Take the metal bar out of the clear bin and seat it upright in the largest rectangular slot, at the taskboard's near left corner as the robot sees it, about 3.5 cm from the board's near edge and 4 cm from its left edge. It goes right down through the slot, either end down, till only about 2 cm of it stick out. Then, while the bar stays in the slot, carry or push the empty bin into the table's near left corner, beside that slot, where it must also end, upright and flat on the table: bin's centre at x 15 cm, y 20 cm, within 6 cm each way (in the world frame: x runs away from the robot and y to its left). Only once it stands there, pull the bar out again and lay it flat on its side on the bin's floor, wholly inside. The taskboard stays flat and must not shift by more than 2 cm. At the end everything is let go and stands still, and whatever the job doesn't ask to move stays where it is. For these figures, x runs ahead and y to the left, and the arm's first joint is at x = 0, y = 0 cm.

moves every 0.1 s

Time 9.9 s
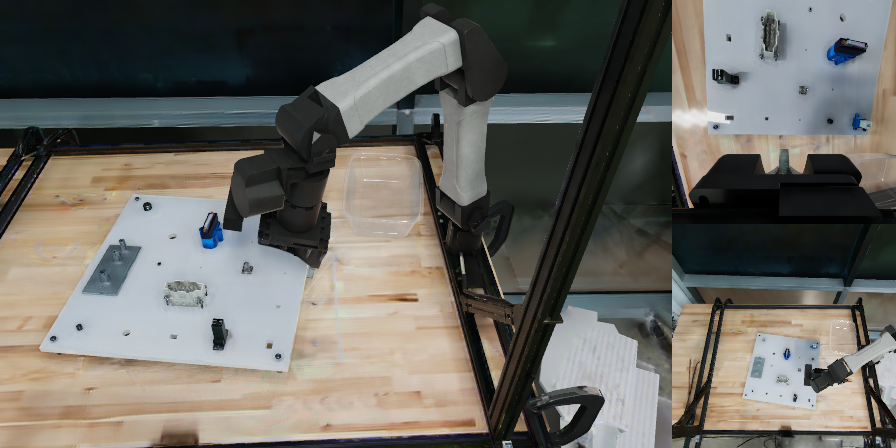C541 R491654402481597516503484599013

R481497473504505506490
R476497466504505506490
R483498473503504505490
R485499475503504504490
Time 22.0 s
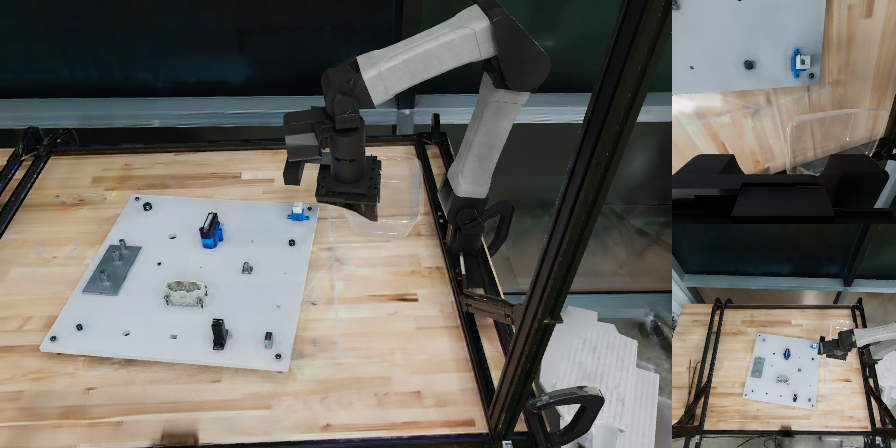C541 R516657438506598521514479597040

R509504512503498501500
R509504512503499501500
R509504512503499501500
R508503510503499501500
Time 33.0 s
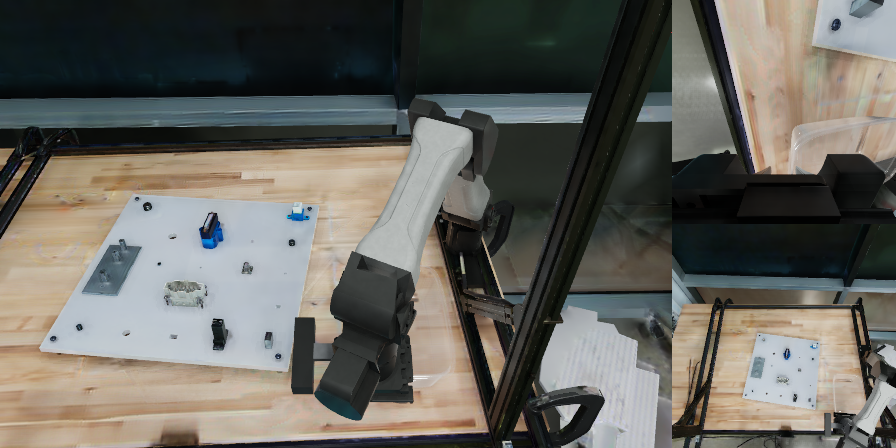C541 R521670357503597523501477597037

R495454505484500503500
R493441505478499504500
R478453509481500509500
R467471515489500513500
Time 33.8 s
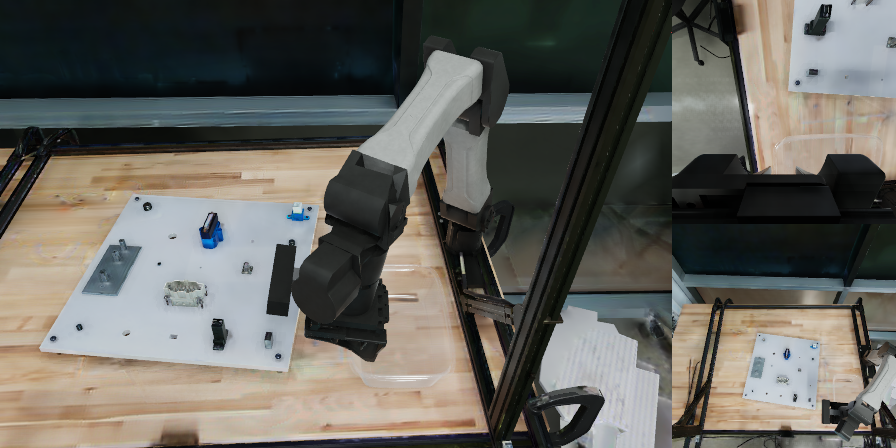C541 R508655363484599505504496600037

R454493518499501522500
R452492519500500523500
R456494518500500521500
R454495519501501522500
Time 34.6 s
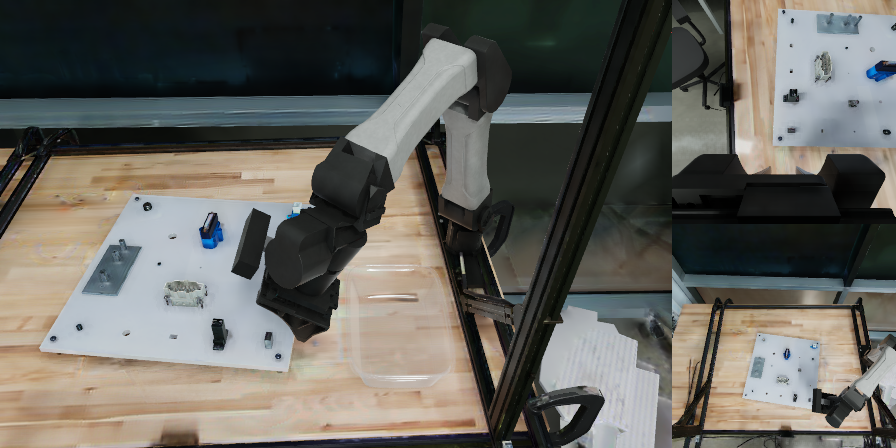C541 R486656372452587507508496600037

R472506512500501518500
R474504510500501517500
R479498505499500514500
R482497505498501512500
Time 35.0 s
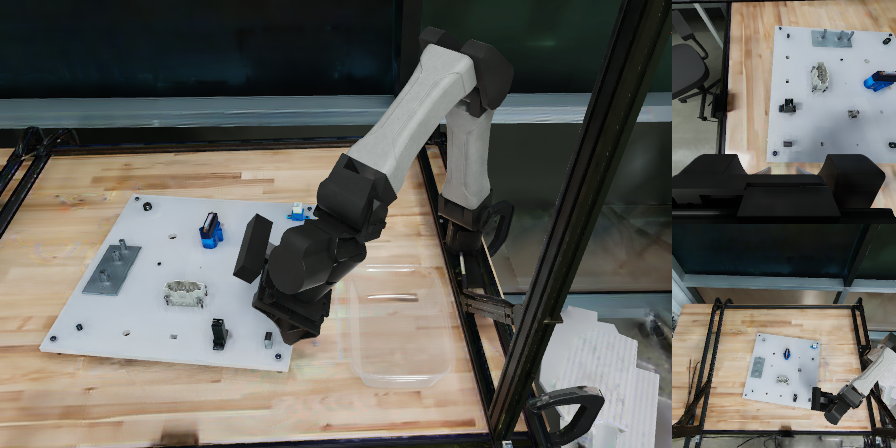C541 R481661374441581509509496600037

R484496506498501511500
R487497507499501510500
R488499509499501509500
R489499508499501508500
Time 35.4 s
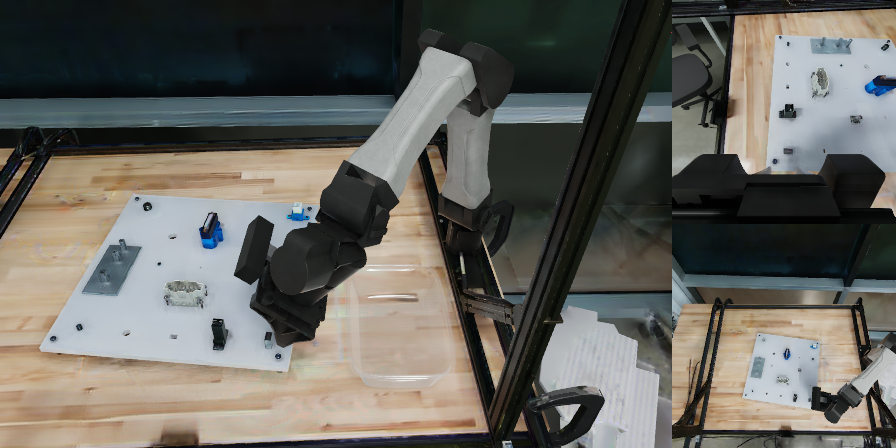C541 R479663375437577508509497600037

R489499508499501508500
R490497508500501508500
R492495507500501507500
R494493506500501505500
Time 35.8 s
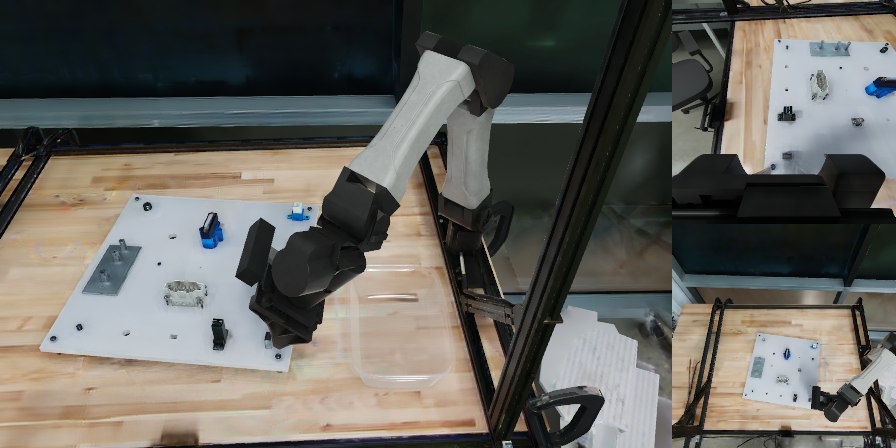C541 R477665375434574508509498600037

R495493506500501504500
R496493506500501504500
R497493506500501503500
R498494506
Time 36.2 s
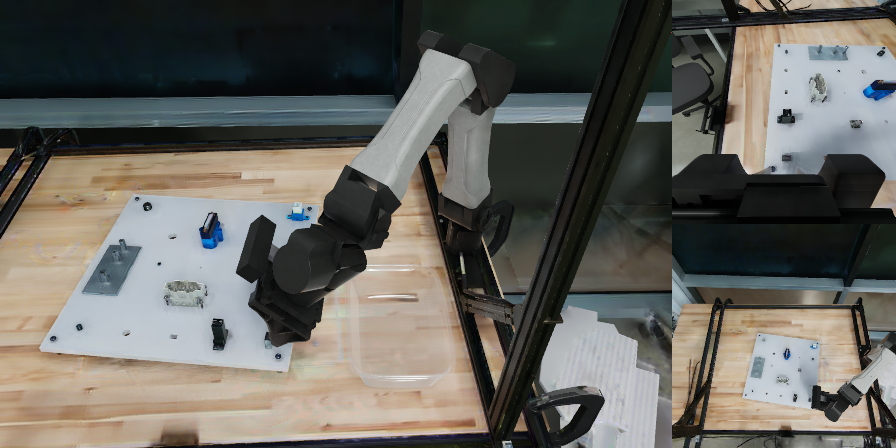C541 R476664376432573508510498600037

R498496505
R499500503
R501502502
R501502500
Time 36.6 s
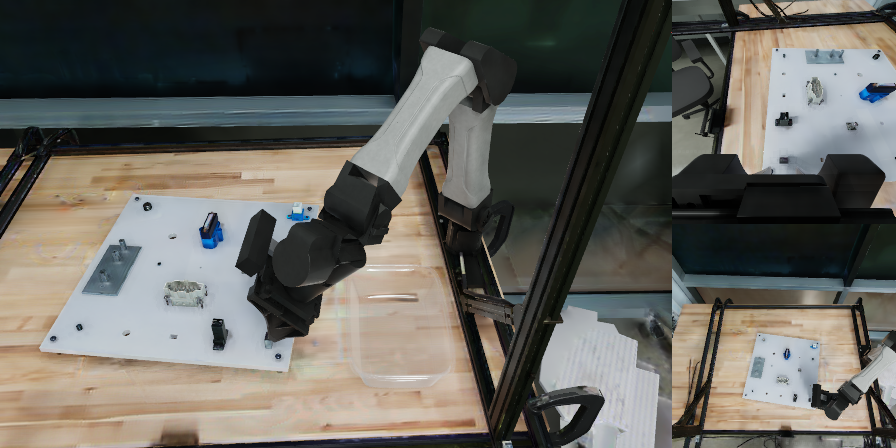C541 R476663377431572509510498599037

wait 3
R497507500
R495512500
R493516501
R493519501
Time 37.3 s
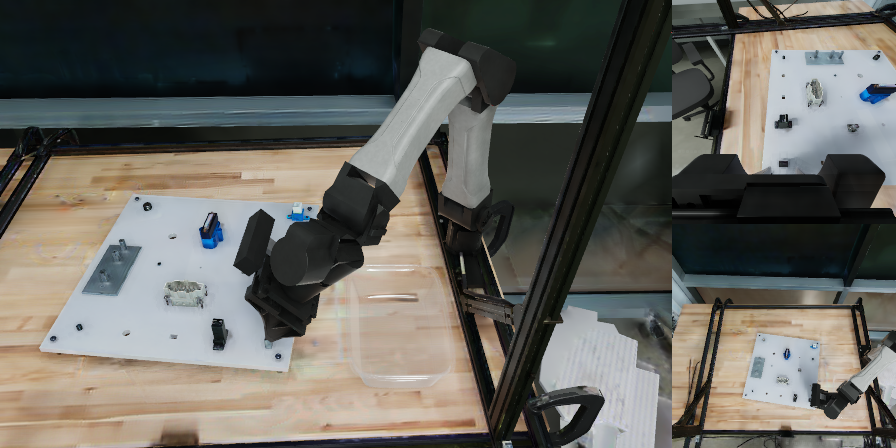C541 R474663377430571508511499599037

R495520500
R496519499
R496517498
R496517498
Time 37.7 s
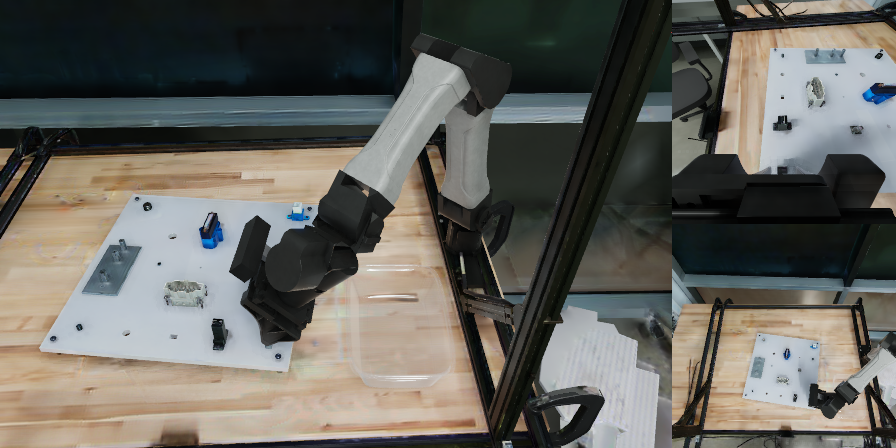C541 R472666378430571509511498599037

R496518499
R499516499
R500514499
R502512498
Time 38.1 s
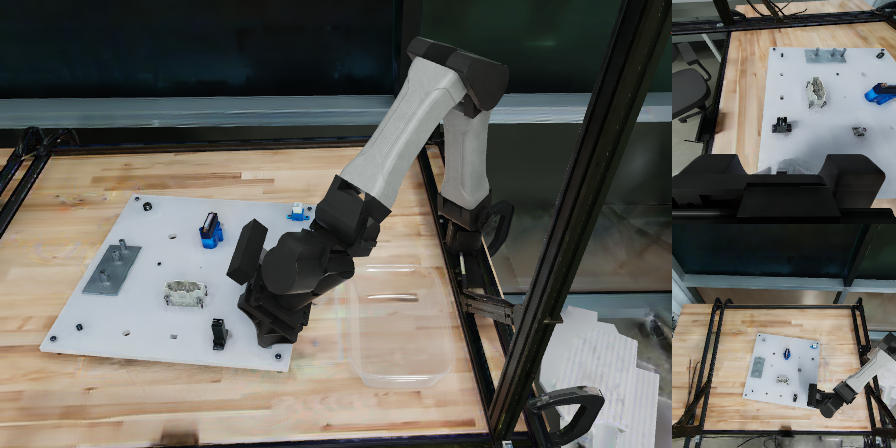C541 R471668378430570509511498599037

R502511497
R502512498500499497500
R503512498500499497500
R503510499
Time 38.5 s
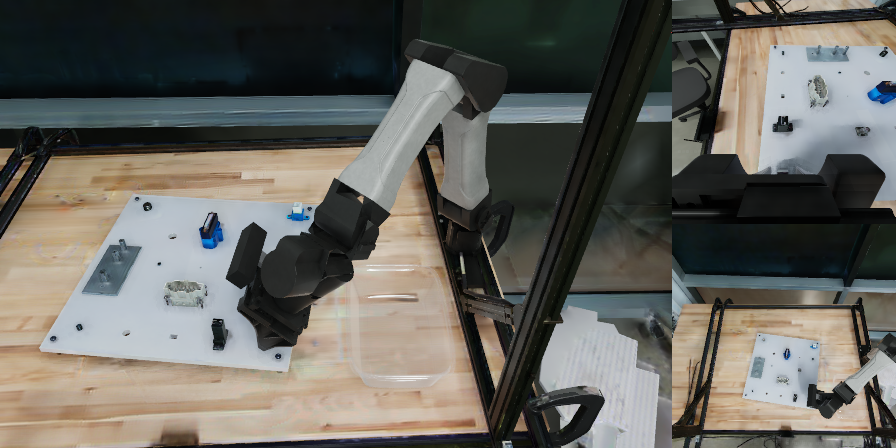C541 R471670378430571509511498599037

R502507499
R500502499
hold
hold
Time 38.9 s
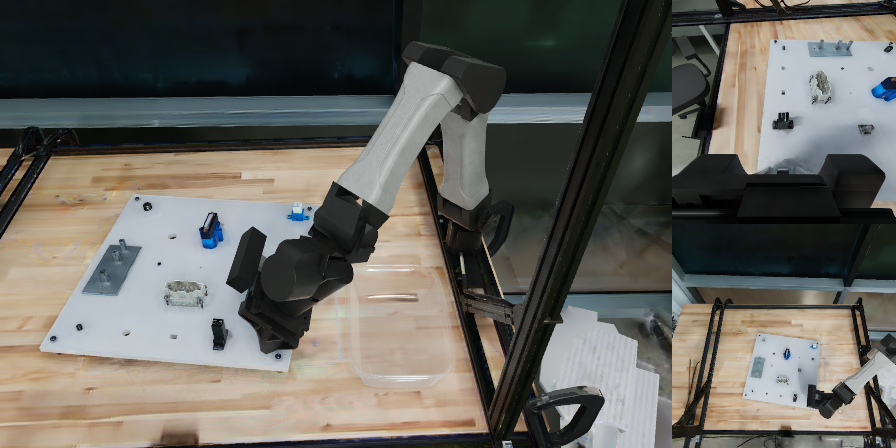C541 R472671378431572509510498599037

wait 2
R500499500500500500495
R500499500500500500495
R500499500500500500493
R500499500500500500493
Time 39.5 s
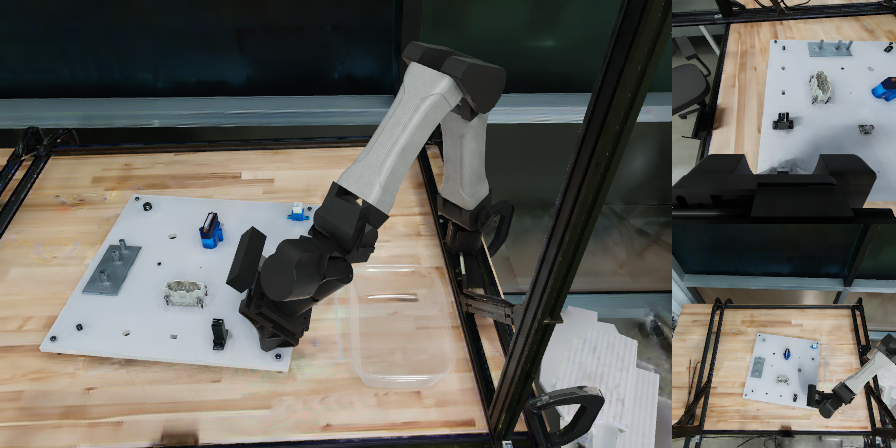C541 R472671378431572508510498599025

R500499500500500500493
R500499500500500500493
R500499500500500500493
R500499500500500500494
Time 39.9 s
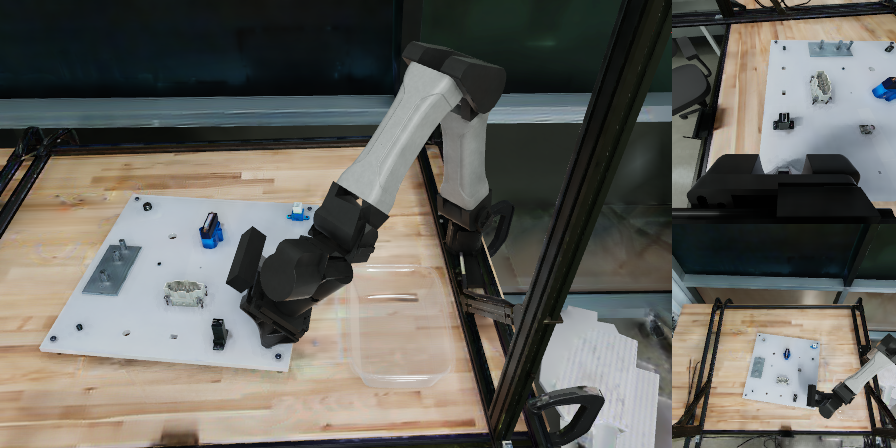C541 R472671378431572508510499599014

R500500500500500500494
R500500500500500500495
R500499500500500500495
R497493500500500500507
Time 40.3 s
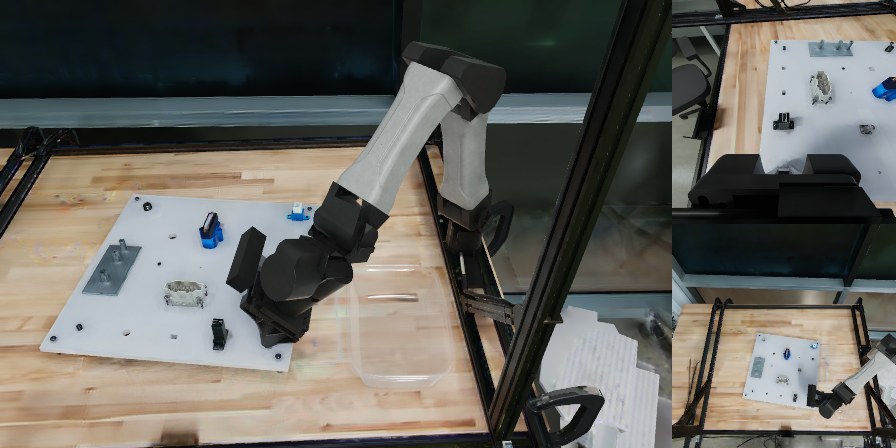C541 R472671378431572508510499599014

R494487499
R494478499
R495469499
R498462499501497500500
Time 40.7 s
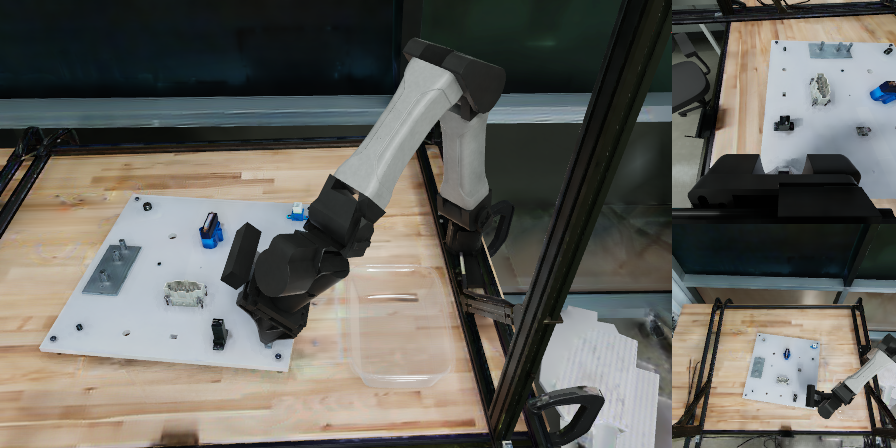C541 R471668377433574509510497599014

R502456500502494499500
R510451501503488495500
R517450502504483492500
R529462504506479489500
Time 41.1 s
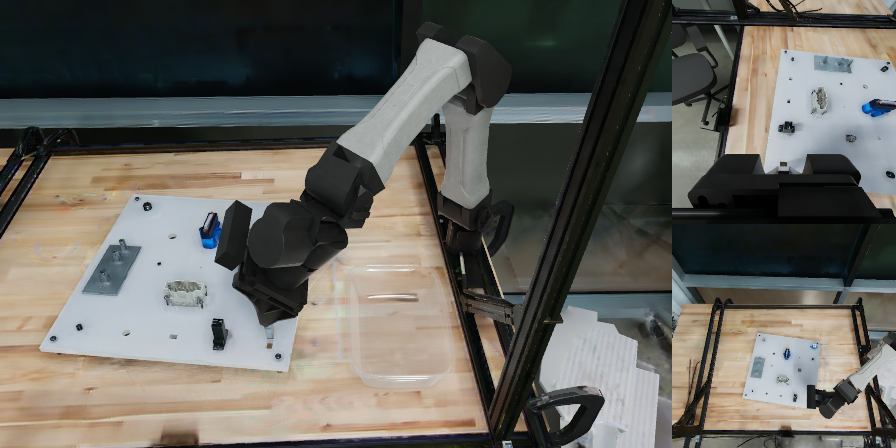C541 R472657377435576505501495600014

R538474506508477487500
R547488509509476485500
R550493509509476484500
R553494506508475485500
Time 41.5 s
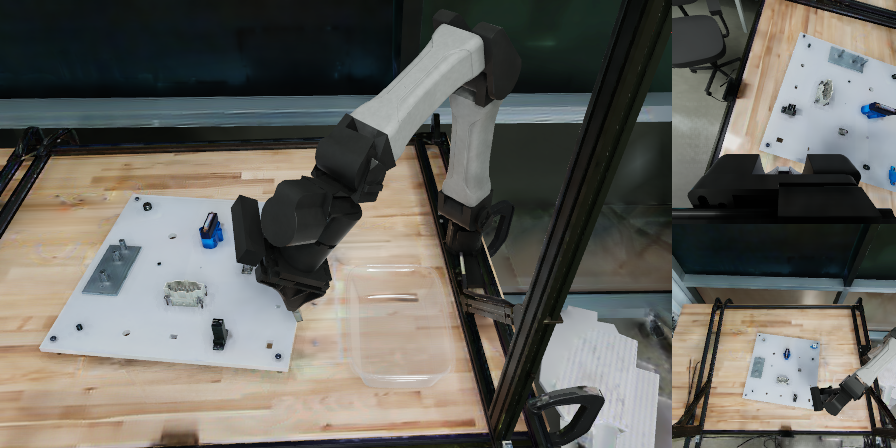C541 R484652379447585498477488597014

R555496506508474485500
R556498508508474485500
R555500510509475484500
R554500511509475484500
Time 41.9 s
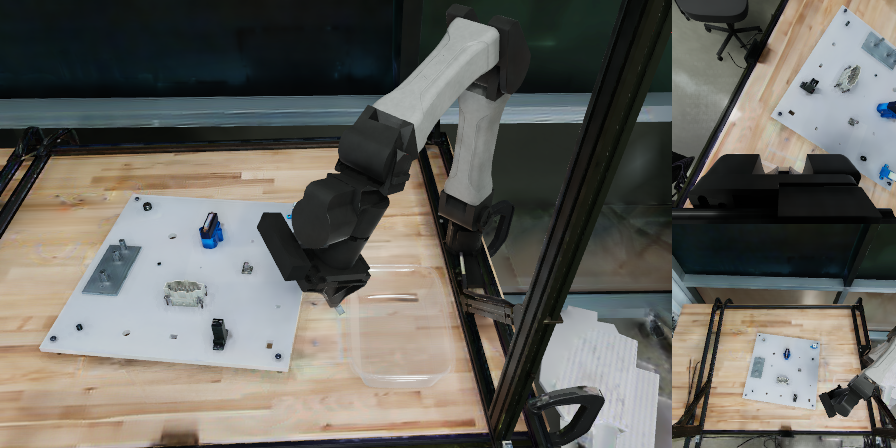C541 R498652380462592494453486587014

R553500511508475485500
R552502511508475485500
R551503511508476485500
R543513509508476485500
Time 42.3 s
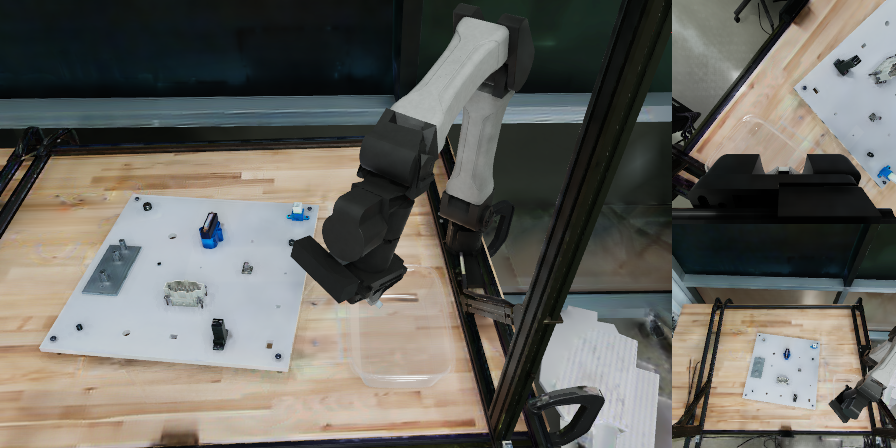C541 R512654382477597494432488573014

R536522508508476485500
R528531507508476485500
R524537504508476485500
R516528501505482489500
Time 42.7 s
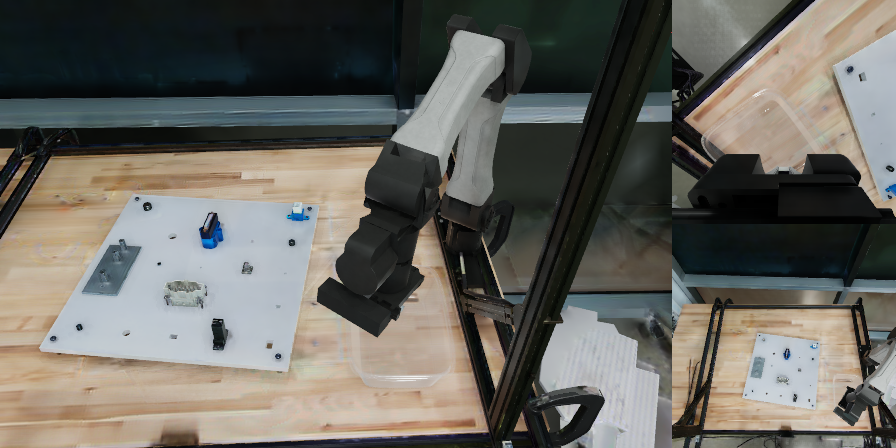C541 R521663385494600501417494556014

R512526498502485492500
R508522495500487495500
R507520495500489496500
R505520495500492497500
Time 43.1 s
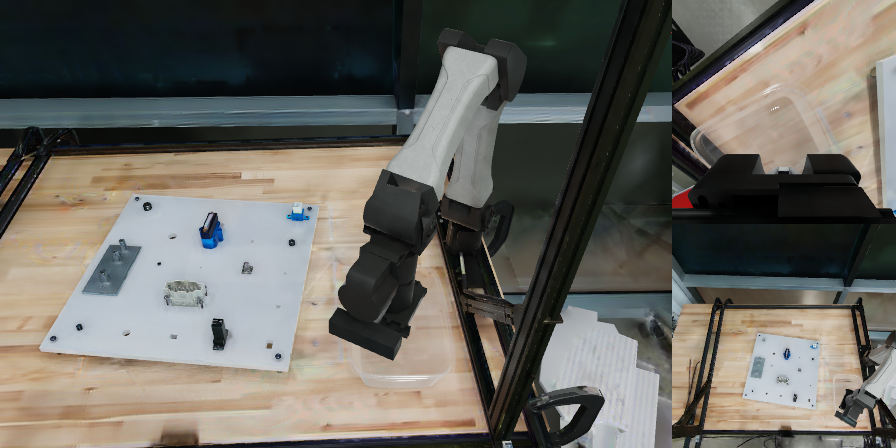C541 R523669385500600503411499546014

R503518495499495499500
R501515495498497500500
R501514494
R500512493
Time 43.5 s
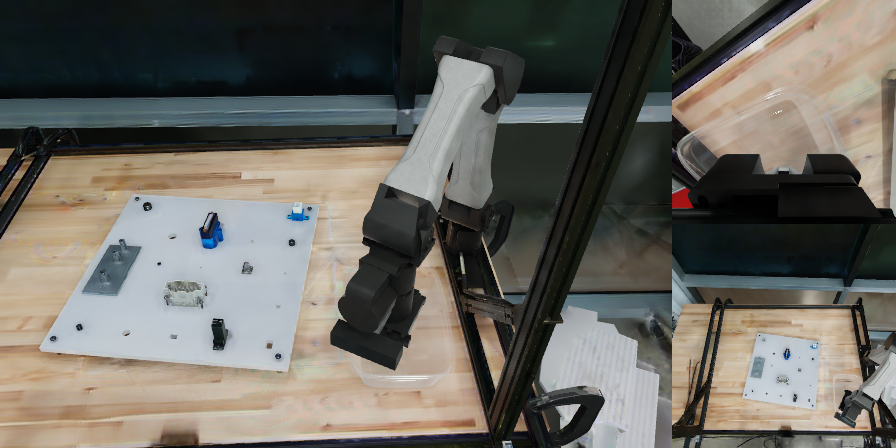C541 R523673385501600503411499545014

R500511492
R499513491
R499515490
R499516490
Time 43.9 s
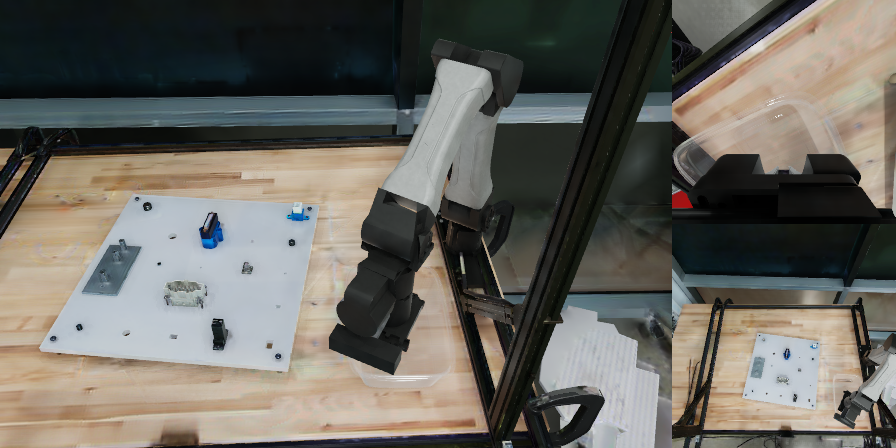C541 R523675384501600503411500545014

R500513492
R501510494
R501508495
R501507496
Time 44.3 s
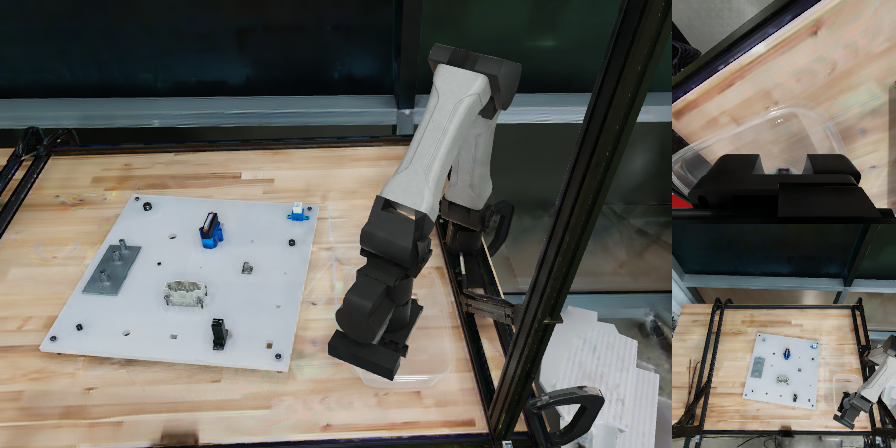C541 R522676383501600502410500544014

R501506496
R502504498
R502502498
R501501499
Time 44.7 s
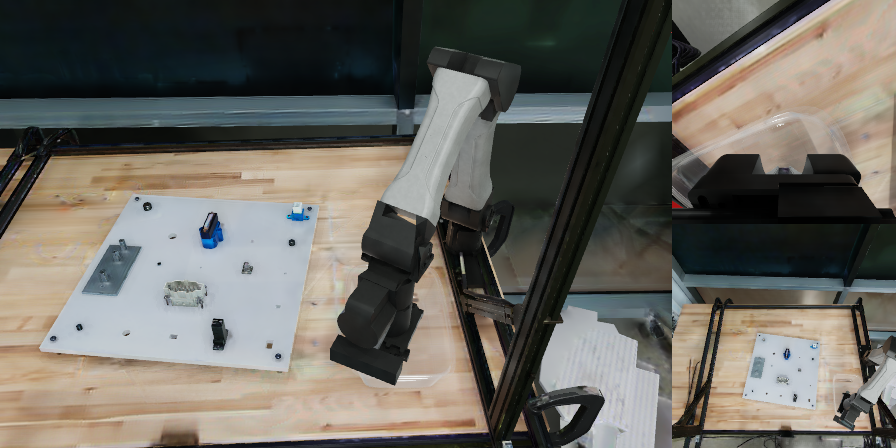C541 R522678382500600502410499543014

hold
hold
hold
R501500500500500500514
R501500500500500500513
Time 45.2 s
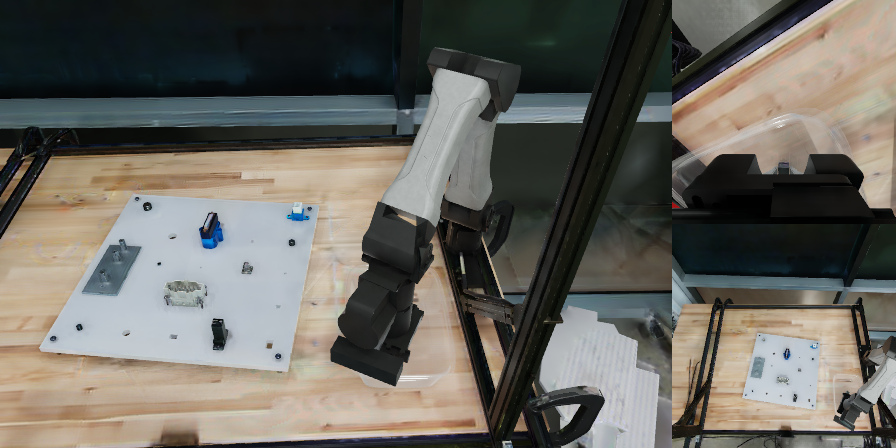C541 R523678382500600501410500543024

R501499501500501500509
R500497502
R499497502
R499497503
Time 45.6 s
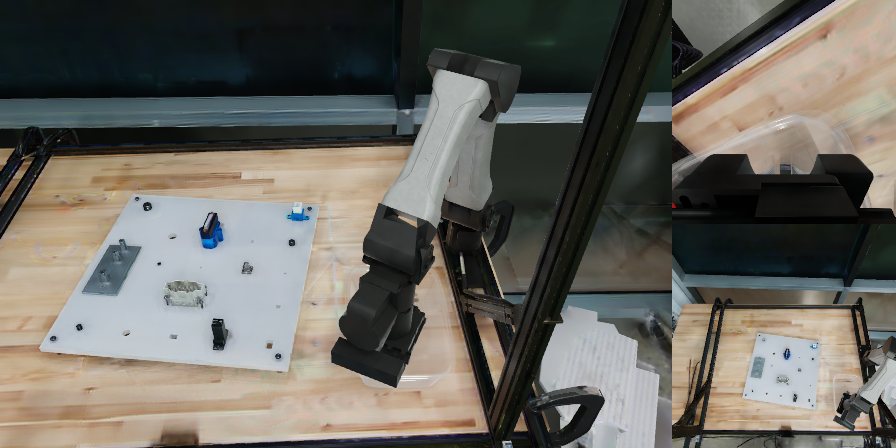C541 R523679381501600501410500543026

R499497503
R499487503
R499478502
R499463500
R497451497
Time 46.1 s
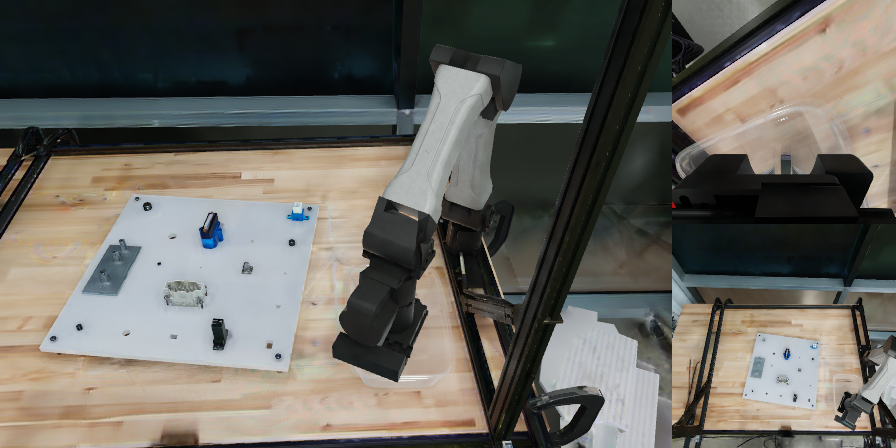C541 R523674382502600503410500543026

R496442497
R498439501
R501457505
R503475507
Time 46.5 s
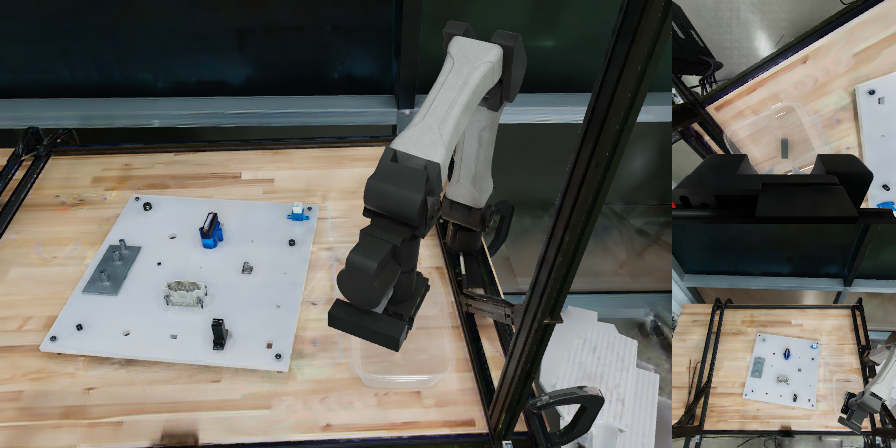C541 R522659380499600499410500543026

R504490509503500499500
R502494506
R500495503
R499495501
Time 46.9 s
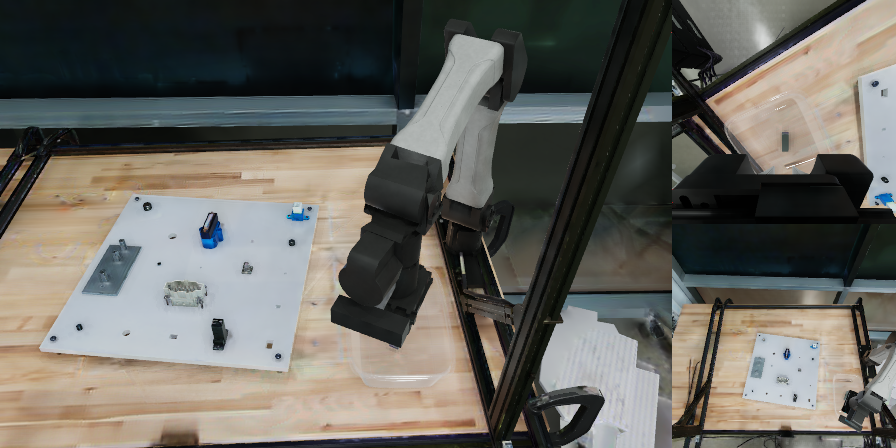C541 R523658382501600502410500543026

R498496500
R498496499
R498496498
R498497498
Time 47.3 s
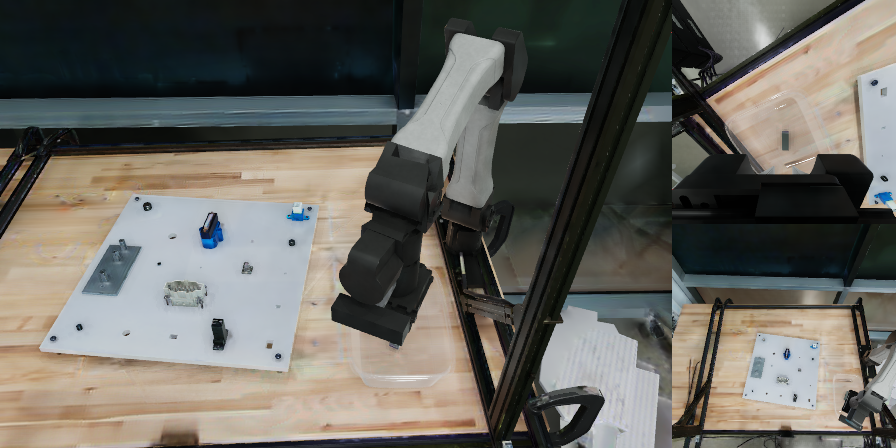C541 R523657382501600502410500543026

R498498498
R499500499
R499500499
hold
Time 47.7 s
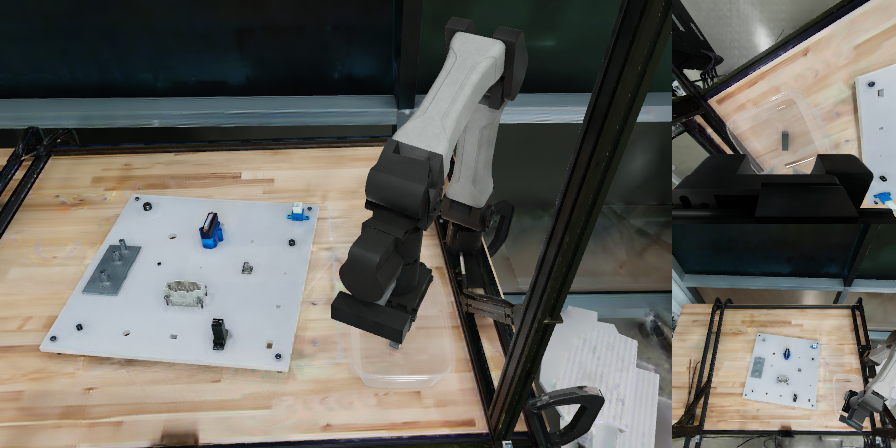C541 R523656382501600501410500543026

hold
hold
hold
hold
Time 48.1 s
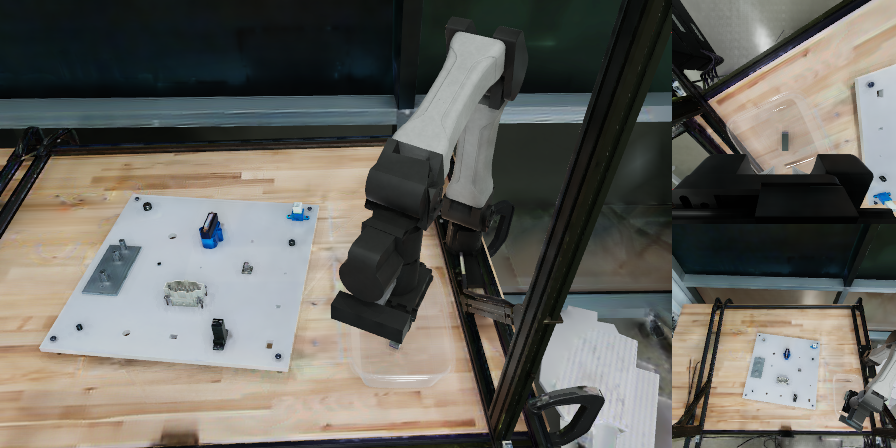C541 R523656381501600501410500543026

hold
hold
hold
hold
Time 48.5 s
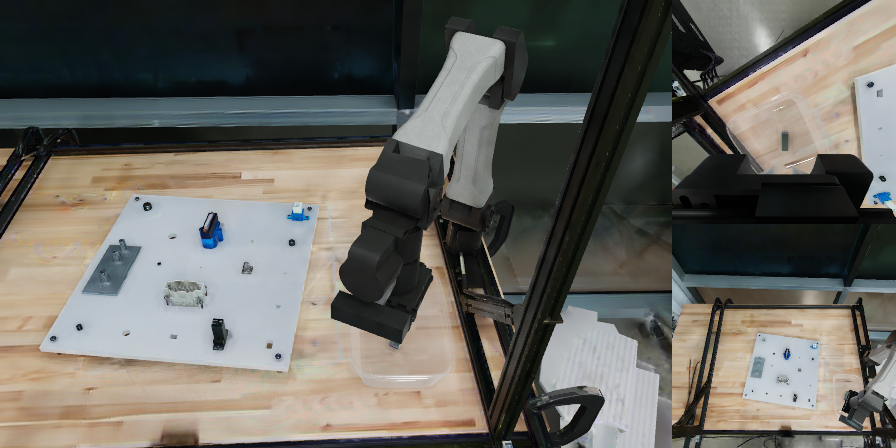C541 R523656382501600501410500543026

done
